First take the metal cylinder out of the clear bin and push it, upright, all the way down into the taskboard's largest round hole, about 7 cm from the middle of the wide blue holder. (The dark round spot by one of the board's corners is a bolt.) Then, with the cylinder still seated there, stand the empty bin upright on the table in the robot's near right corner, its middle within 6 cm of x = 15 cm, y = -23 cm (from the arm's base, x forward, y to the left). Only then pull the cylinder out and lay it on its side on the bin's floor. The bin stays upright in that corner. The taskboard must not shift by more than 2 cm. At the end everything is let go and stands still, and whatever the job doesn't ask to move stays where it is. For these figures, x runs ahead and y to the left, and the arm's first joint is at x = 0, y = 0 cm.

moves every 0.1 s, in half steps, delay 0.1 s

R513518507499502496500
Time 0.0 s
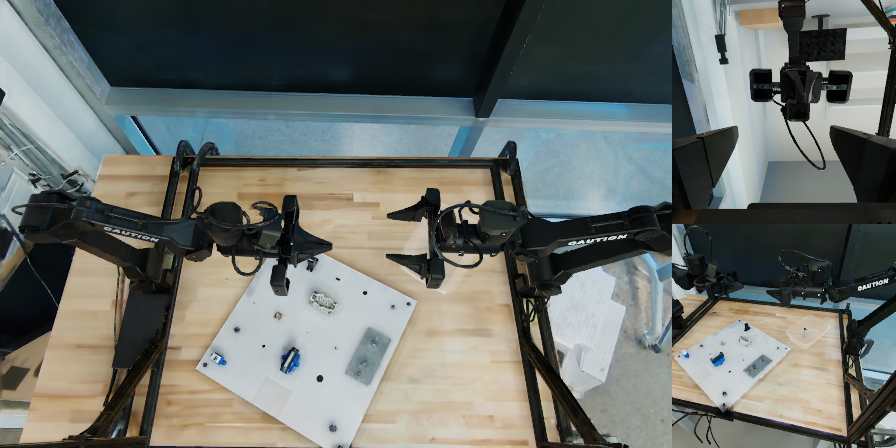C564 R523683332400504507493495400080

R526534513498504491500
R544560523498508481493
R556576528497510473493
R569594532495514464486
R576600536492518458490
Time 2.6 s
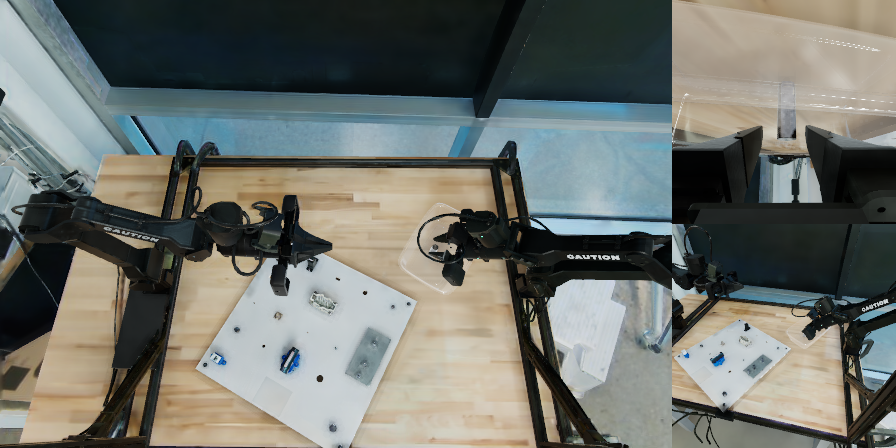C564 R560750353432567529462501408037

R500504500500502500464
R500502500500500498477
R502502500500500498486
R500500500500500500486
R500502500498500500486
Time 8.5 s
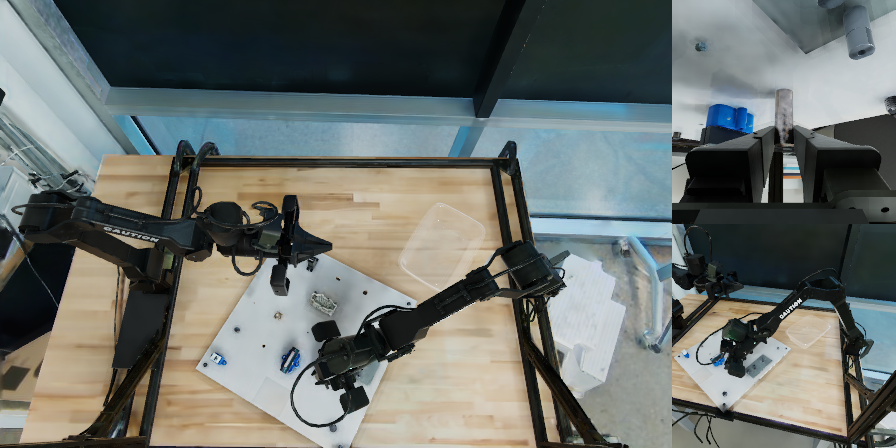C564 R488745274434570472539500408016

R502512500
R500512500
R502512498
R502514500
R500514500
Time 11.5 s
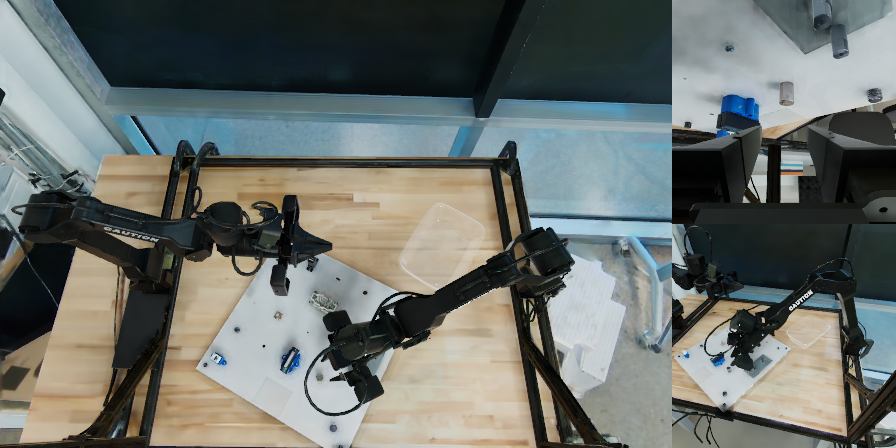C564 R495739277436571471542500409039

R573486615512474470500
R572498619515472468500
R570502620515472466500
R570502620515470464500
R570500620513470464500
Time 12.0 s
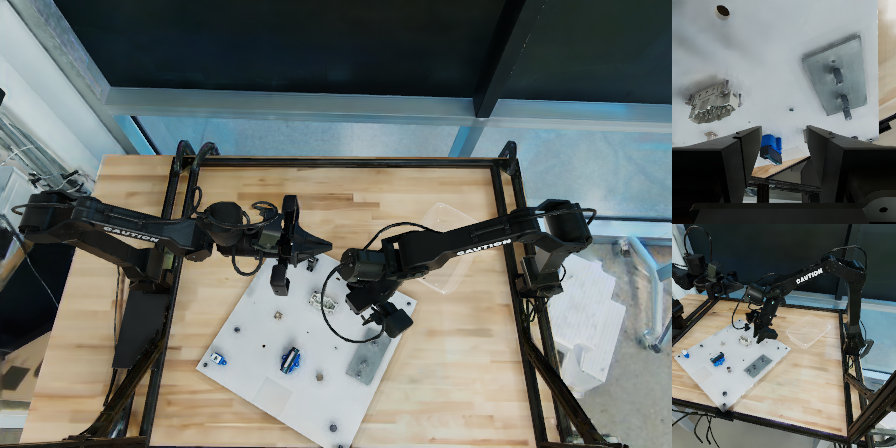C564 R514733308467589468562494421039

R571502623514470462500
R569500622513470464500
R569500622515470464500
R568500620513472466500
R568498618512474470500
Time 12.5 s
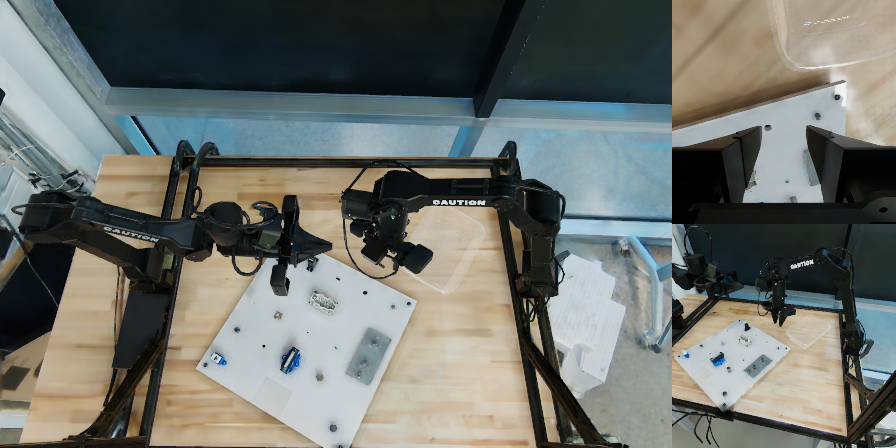C564 R531732338505596473576479439039

R562504606511480476500
R557510593508484479500
R546528566505488485500
R540540545504492491500
R530542522501496494500
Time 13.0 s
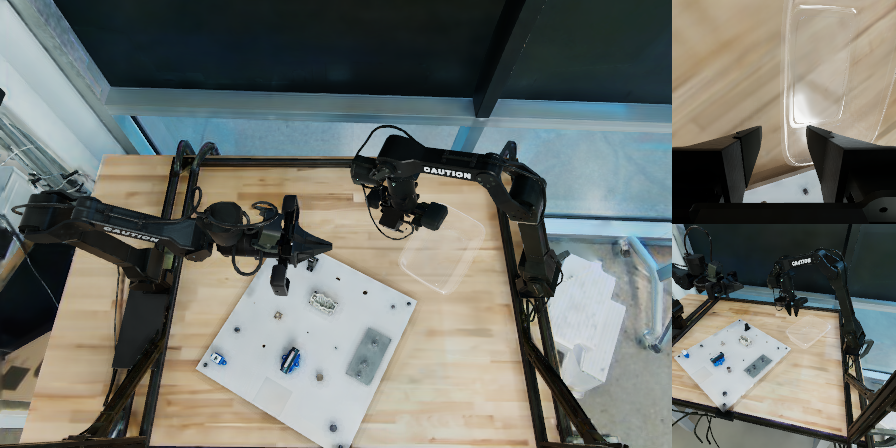C564 R545734360525595482580469448039

R520538512
R509518504
R502506500
hold
hold
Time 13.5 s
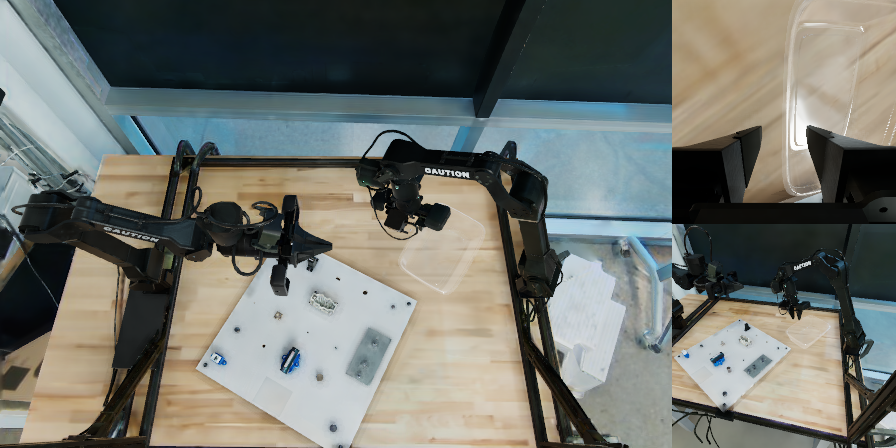C564 R549742364527595482580468449039

hold
R505516497
R509534496
R511540494
R509538496
R507530495
R505524495
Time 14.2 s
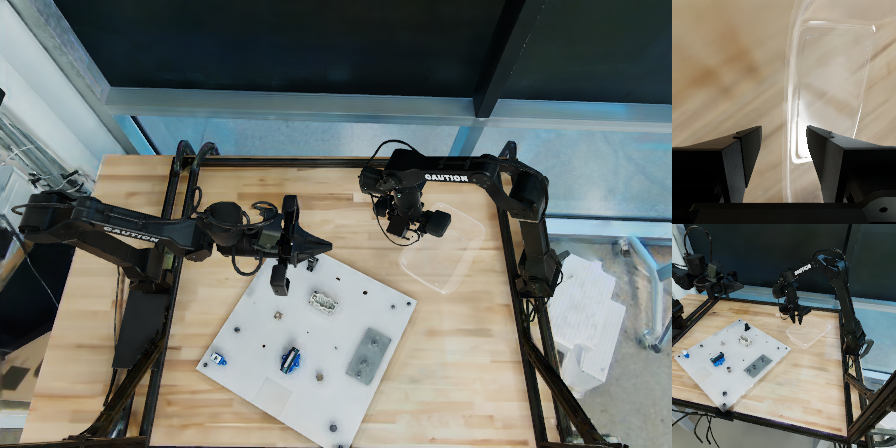C564 R551748363527595483580468449039

R502512498502500500462
R500504498502500500462
R500502500500500500475
R500500500500500500494
hold
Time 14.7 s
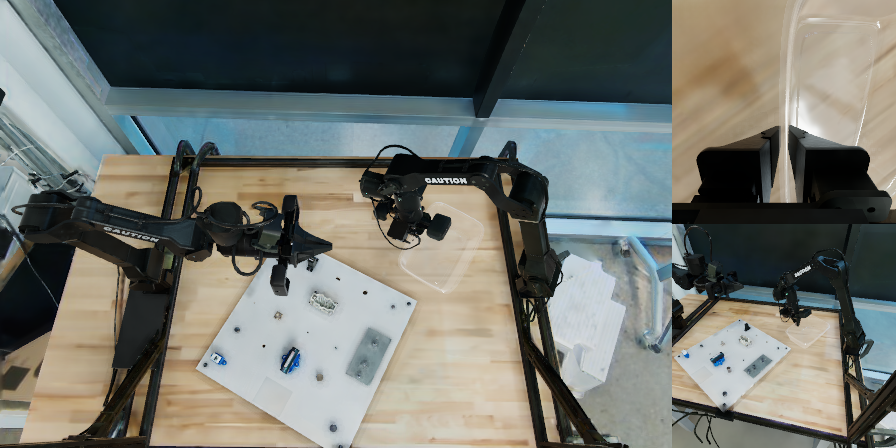C564 R551751362527595483580469450006

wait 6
R502480502
R503460505
R504436519500490500496
R506420532500478500497
R511440555500460500497
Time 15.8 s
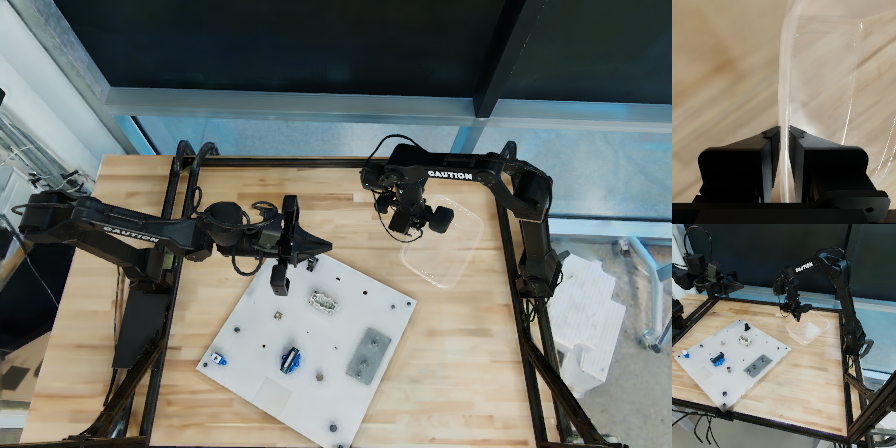C564 R551742364527595484582469453005

R514466572502448498497
R530490573502444498497
R541500570502442500497
R551528551500448498497
R549550540502456498497
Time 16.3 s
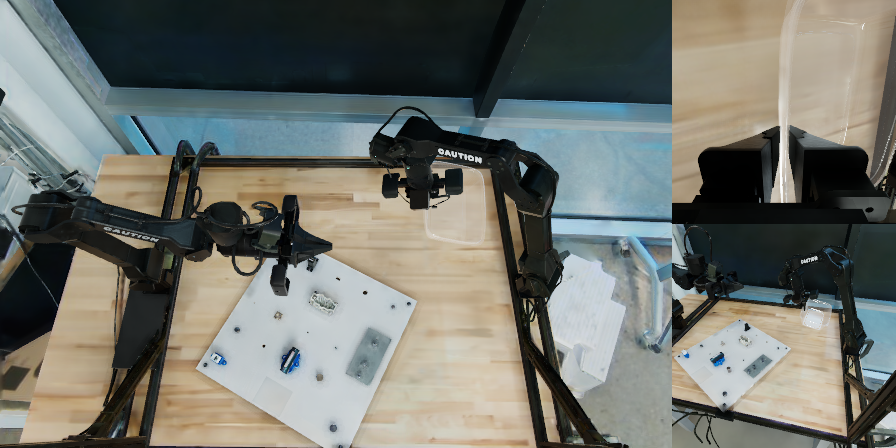C564 R558737381531595497595469493005

R533562521500476498497
R514558511500492500497
R507546506
R504534503
R502518500
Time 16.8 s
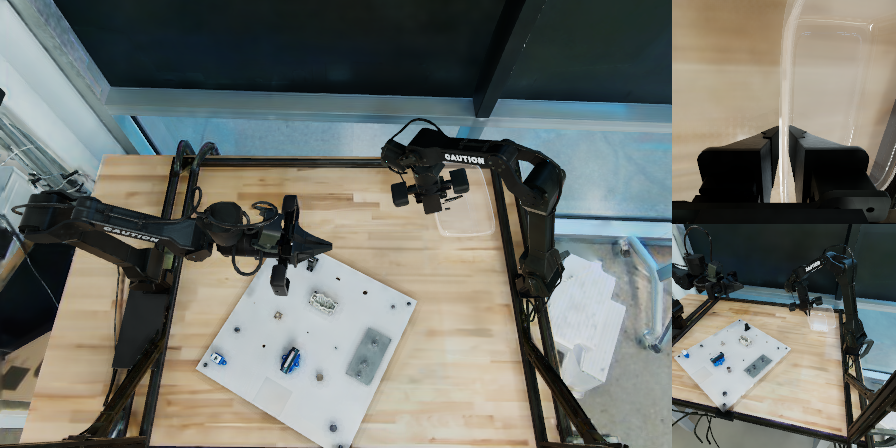C564 R564749386532595503595468507005

R502506500
hold
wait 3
R500500498500500500532
R500502498500500500532
R500500500500500500525
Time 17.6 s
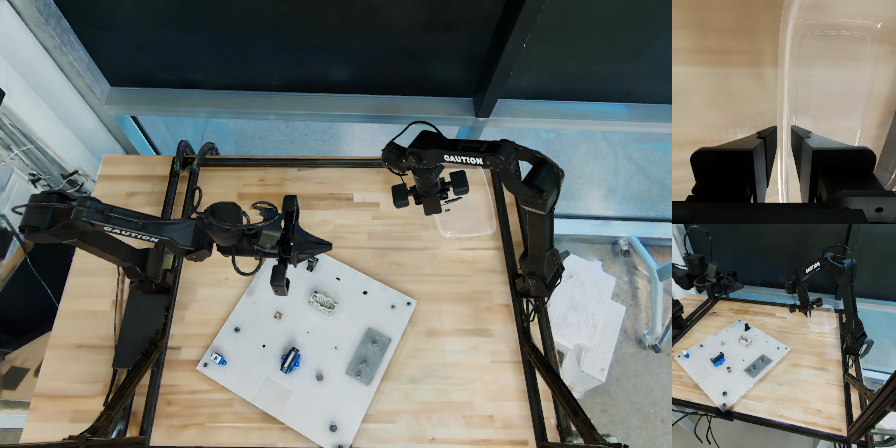C564 R565751386532595502595468506021

R500500500500500500507
hold
hold
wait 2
R492476500
R486454499
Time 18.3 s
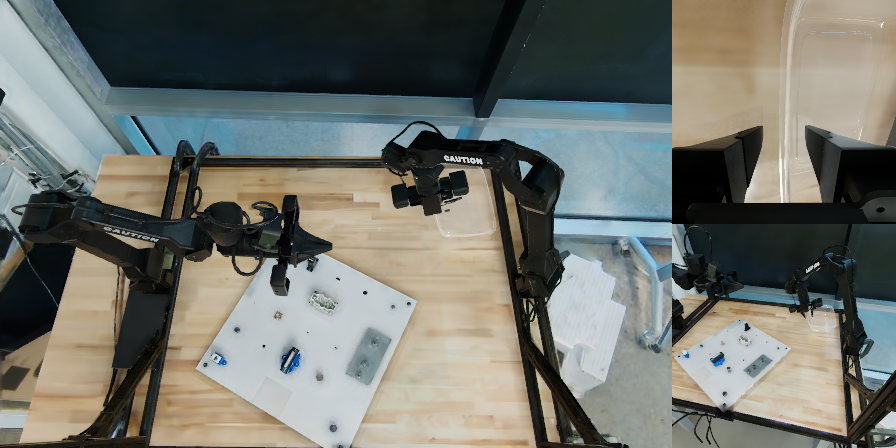C564 R564750386531595502595469506037

R470426486497506504500
R458410473494512509500
R442436433489522516500
R433468399484528519500
R427490379480534520500
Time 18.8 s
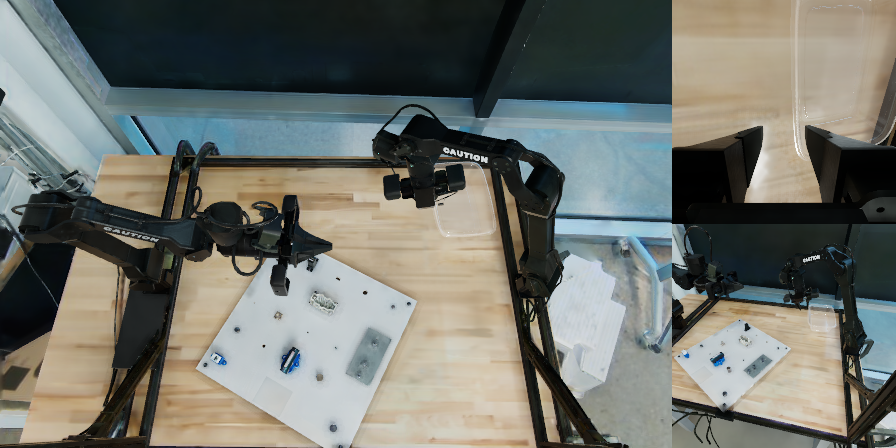C564 R554735377525597494597475498037

R427494379479538524500
R428496381478540526500
R427496379478542526500
R428494379476544526500
R428494381476544528500
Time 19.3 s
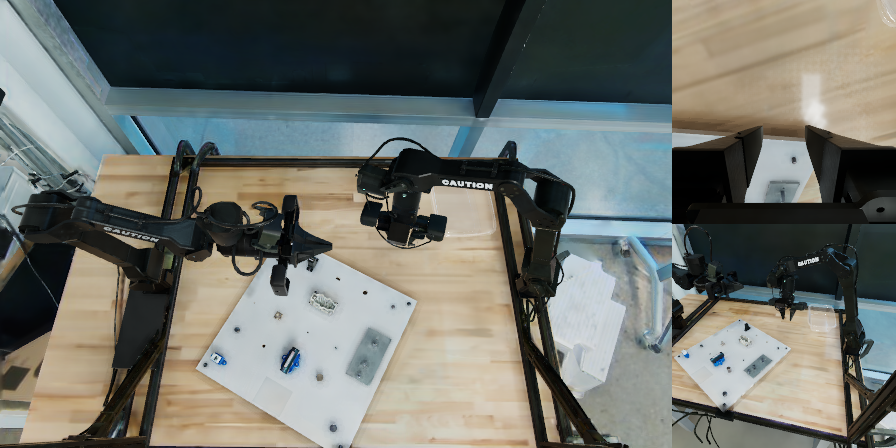C564 R536734346499596474594492467037

R428494383476544528500
R428494383476544528500
R428492381476544528500
R428492381474542527500
R426490381476542526500
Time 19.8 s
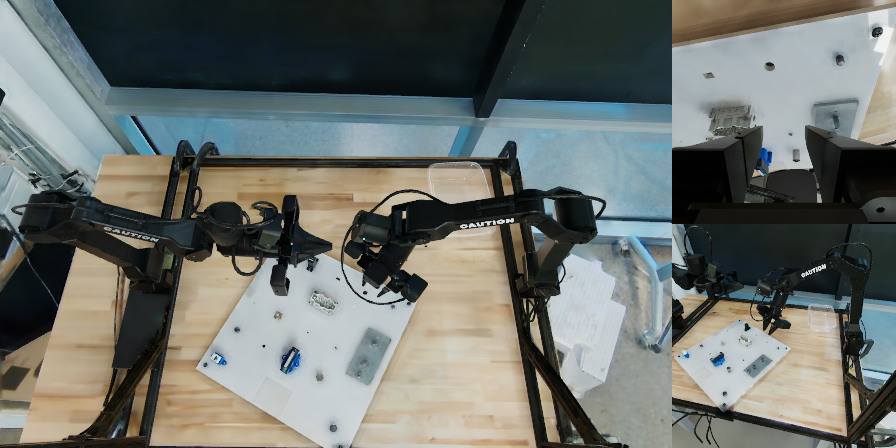C564 R518733317464586463575503434037

R428490381477540524500
R428488383479538524500
R430492390480536520500
R440506402482530517500
R448520412487524514500
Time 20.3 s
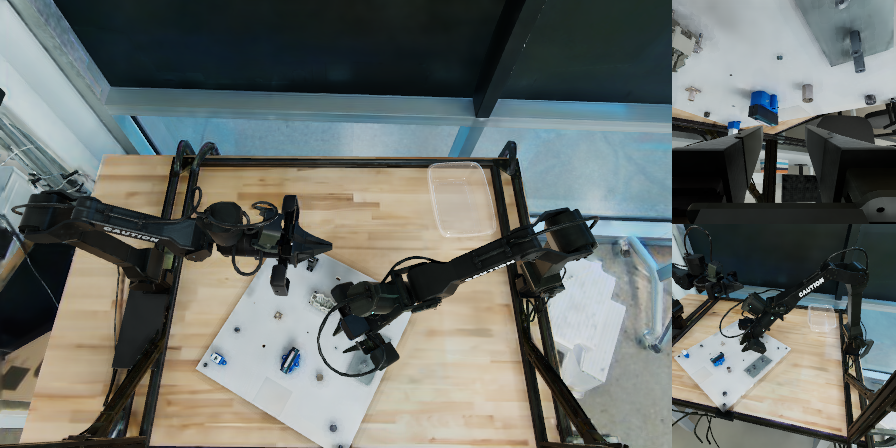C564 R501732290439571466551503414037

R461540439492516509500
R470546457494510507500
R482544476497504504500
R487534483
R495518493
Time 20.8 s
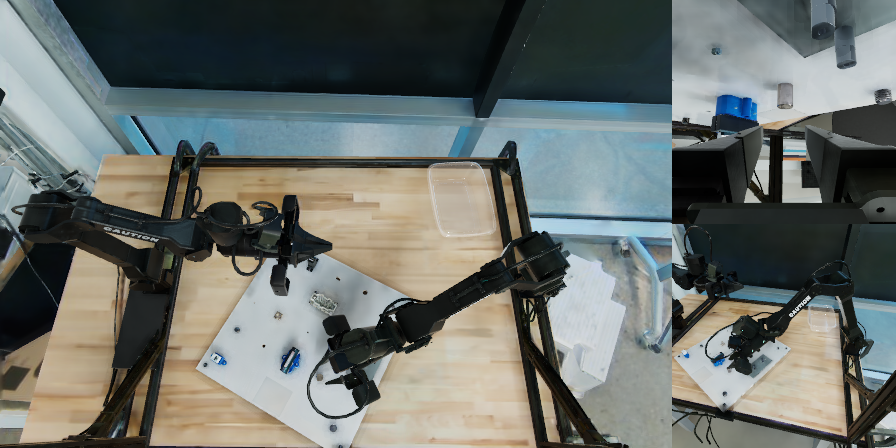C564 R492742275429564470540501408037

R496506497
hold
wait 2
R493516496
R483532494
R483534494498502500500
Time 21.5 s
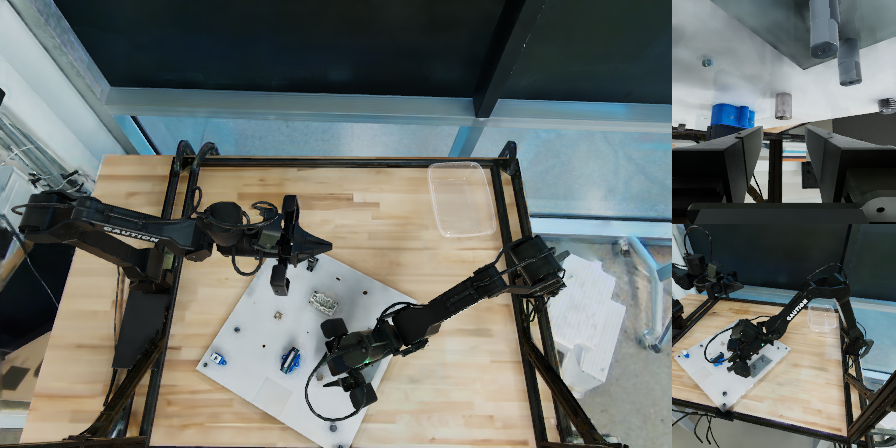C564 R491745275429564470539501408037

R487526495
R495514497500502500464
R496504499500500500464
R500502500500500498477
R500498498500500500486
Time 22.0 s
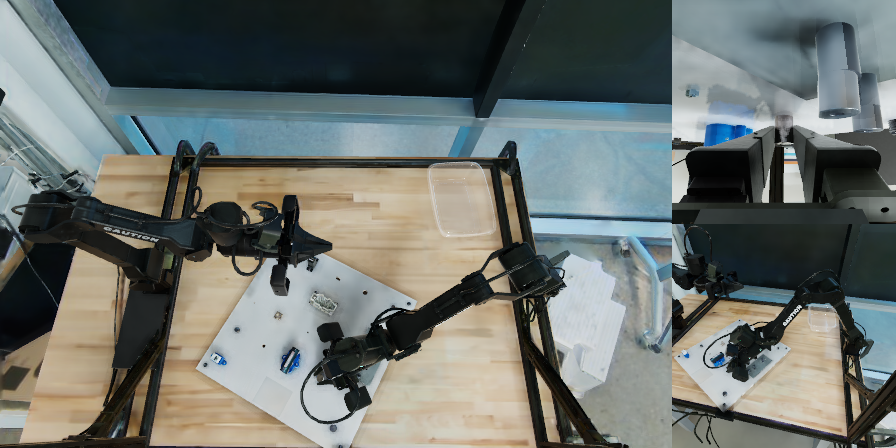C564 R489751274429564471538500408016

R500498500500500500486
R500500500500500500486
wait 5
R500486500
R500474500
R500462500
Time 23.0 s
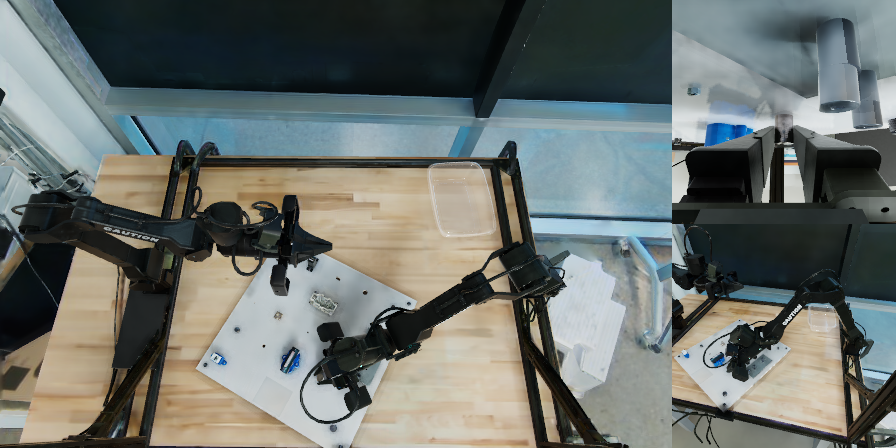C564 R489750274430565471538500408016

R500456500
R504440503498502500490
R505428505498504498490
R531436539494514489490
R558452569487522481490
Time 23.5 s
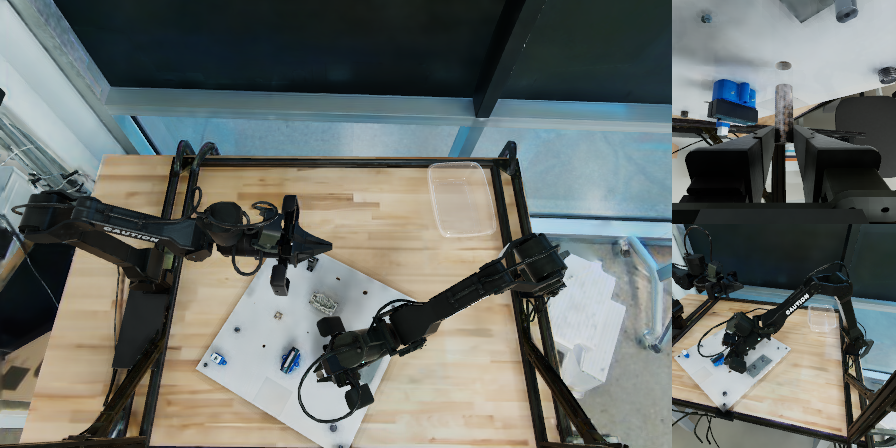C564 R489738274430565471538499407016

R577482595483530474490
R584500599483534472490
R586506599482536470490
R584506599480538469490
R581504594480538469490
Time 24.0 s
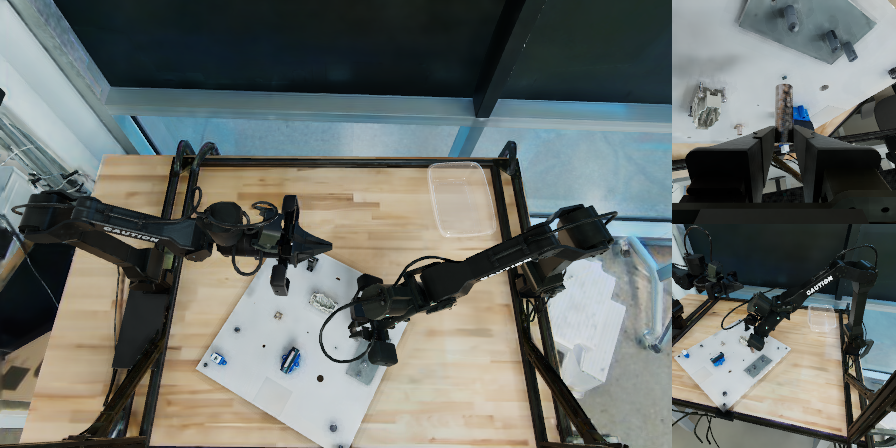C564 R509732298439577481506480402016

R580506590480538469490
R576504587480540467490
R574504586480540467490
R574504586480540467490
R573504584480538469490
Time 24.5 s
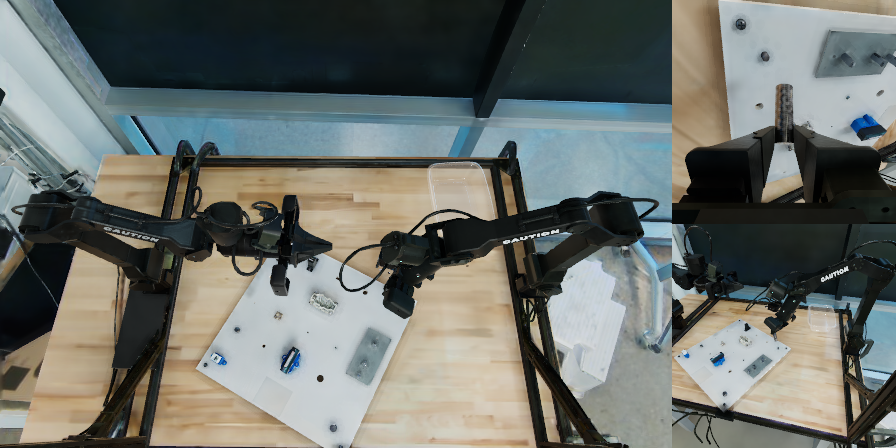C564 R529732320456589485465468412016

R573502582480538469490
R573502582480538469490
R573500584482540470490
R573500584482540470490
R575500584480540467490
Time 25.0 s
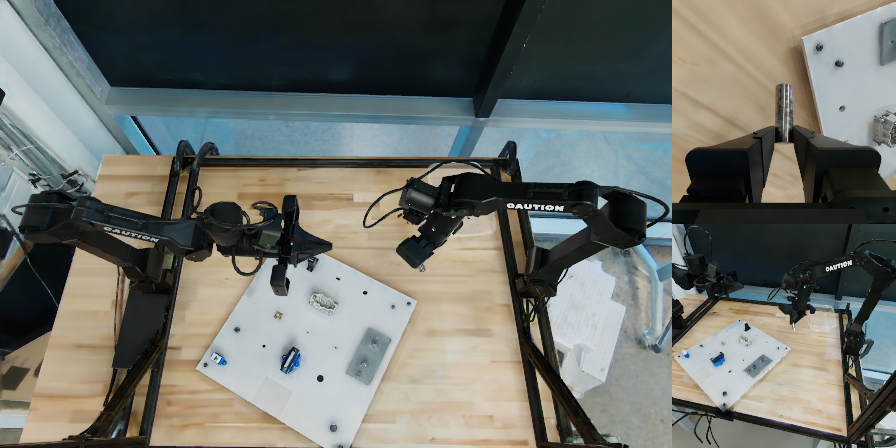C564 R548732341475595481429469437016

R577500585480538467490
R582500590480538469490
R583500594480538469490
R585504597482538470490
R586506597484536470490
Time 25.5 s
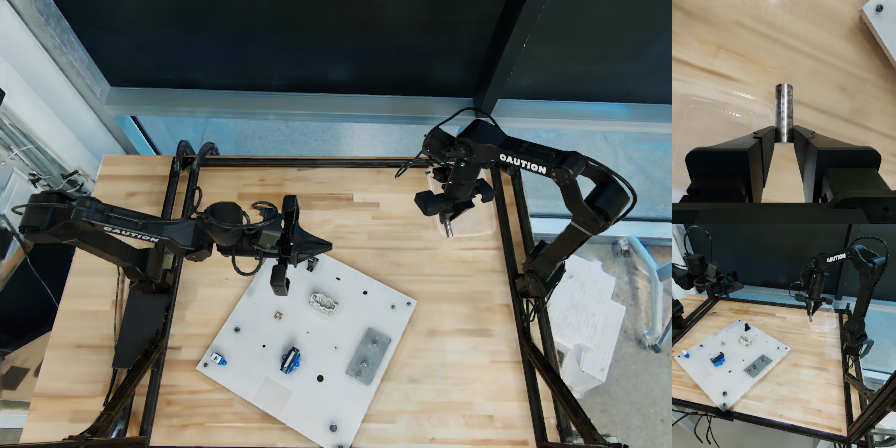C564 R568732364493595469406483470016

R572538580485532474490
R554566564486528479490
R527580536491518486490
R512580521494512491490
R504568509497506495490
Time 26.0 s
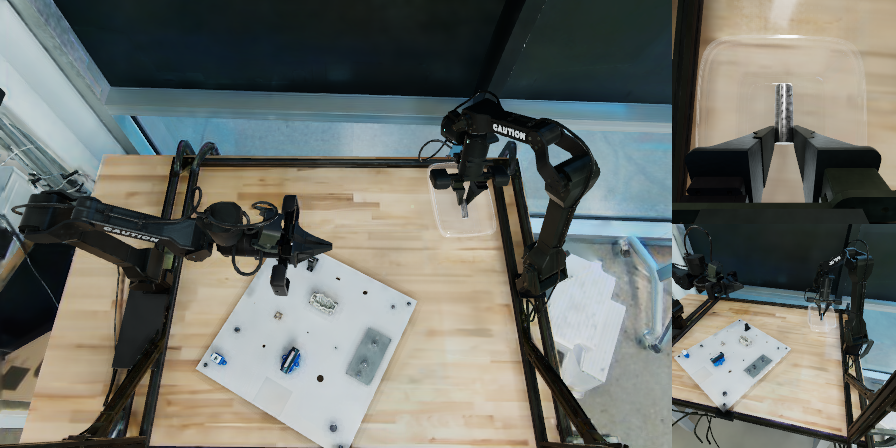C564 R582745380502591460400499493016

R505558507
R503540505
R501528504
R502514502
R502504500
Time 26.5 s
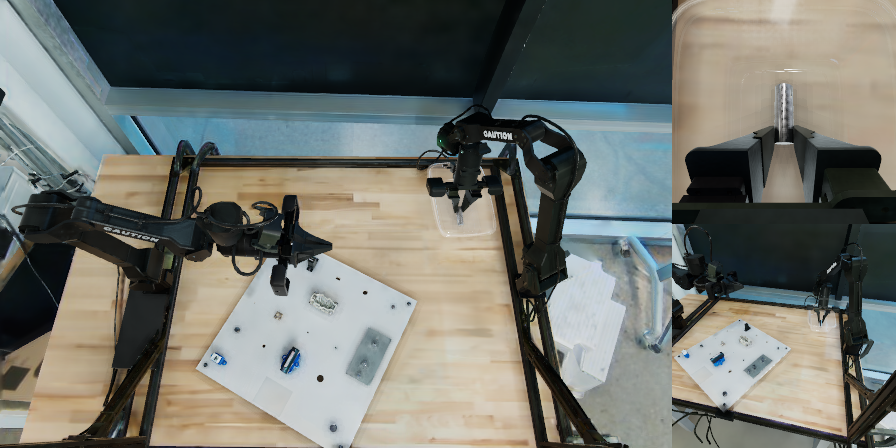C564 R582756381502591459400500496016

hold
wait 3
R500502500500498500516
R500500500500498500516
R500500500500500500513
hold
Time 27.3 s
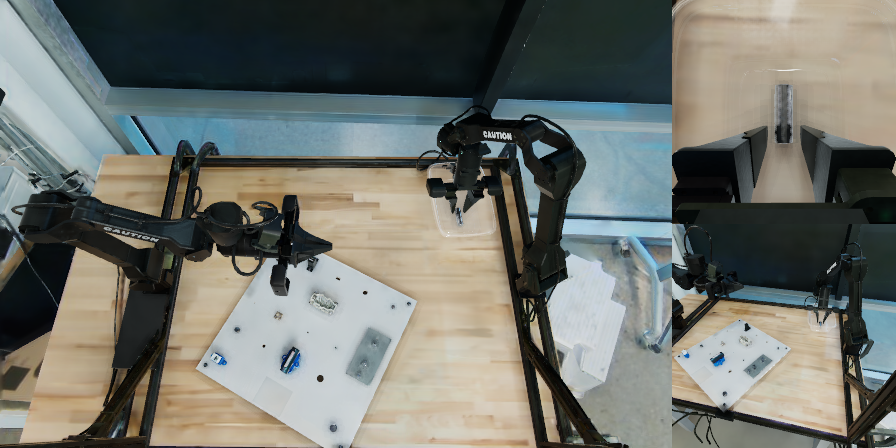C564 R582757381502591459400500495029

hold
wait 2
R498480502
R500462500502500500500
R500436500520500502500
R502420500534500503500
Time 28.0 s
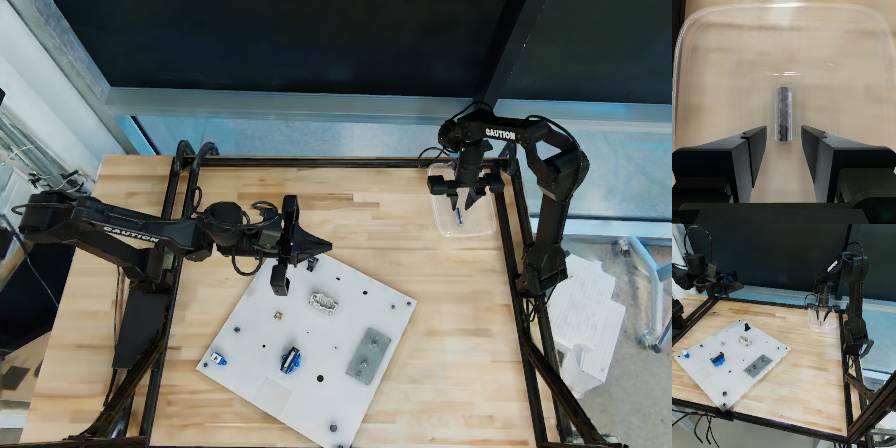C564 R582751381502592461400500495030

R500418502540500502500
R502424502538502502500
R502436500528500502500
R502448500520502502500
R500472500510500500500
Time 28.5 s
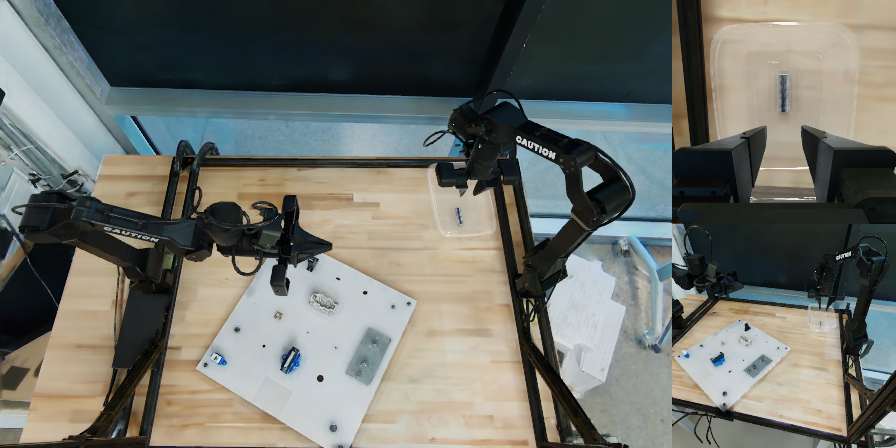C564 R582734382501599487400500495030

R500492500
hold
hold
hold
hold
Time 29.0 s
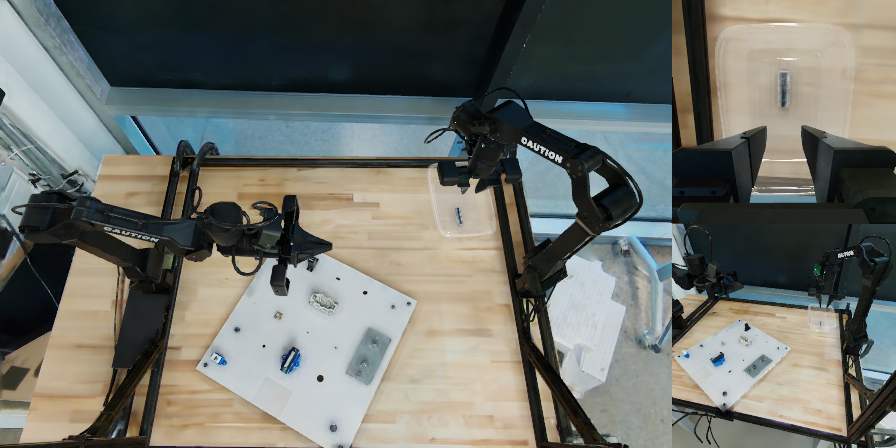C564 R582731381501600491400500495030

hold
hold
hold
hold
hold
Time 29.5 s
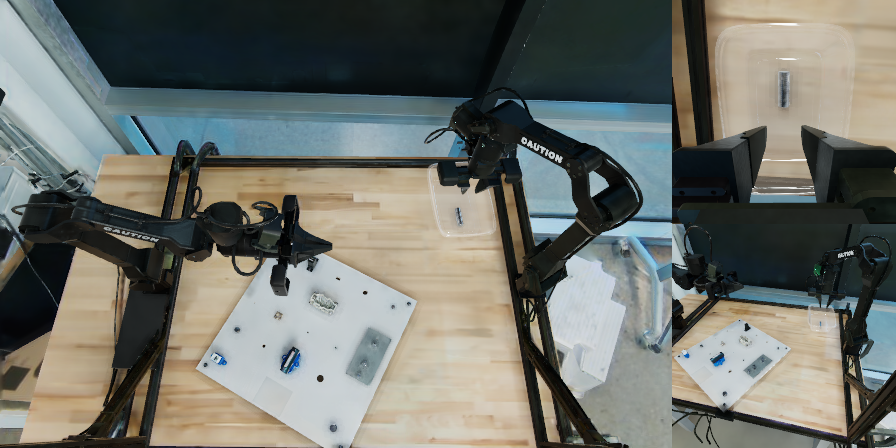C564 R582731381501600491400500495030

hold
hold
hold
hold
hold
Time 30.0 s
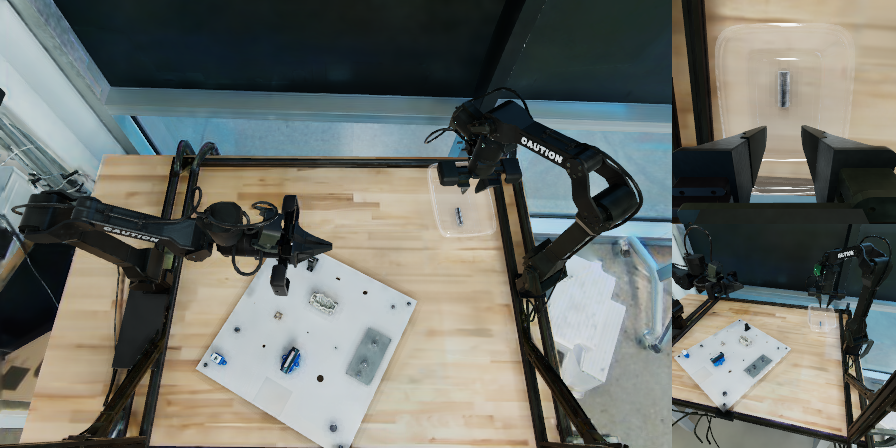C564 R582731381501600492400500495030

done
